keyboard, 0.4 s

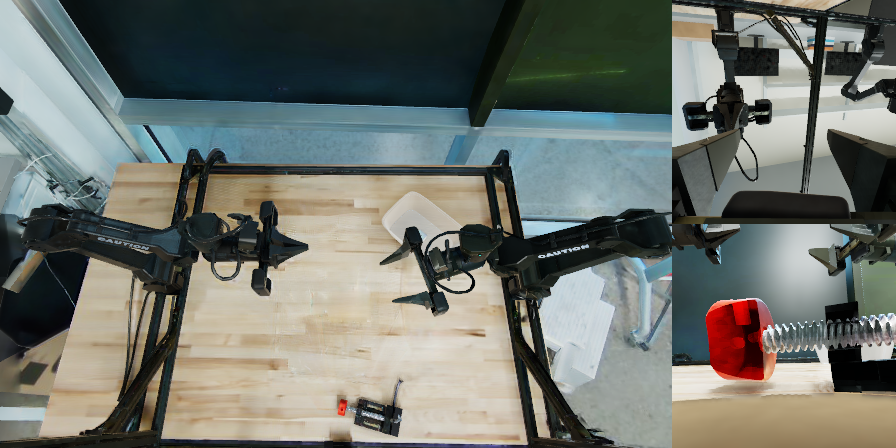R 109 812 252, -96 8 -27, 28 3 -96, 78. Camera 1047, -1 90 43, 100 1 0

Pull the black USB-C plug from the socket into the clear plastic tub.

> d9 f28 s36 i2 q12 l3 x5
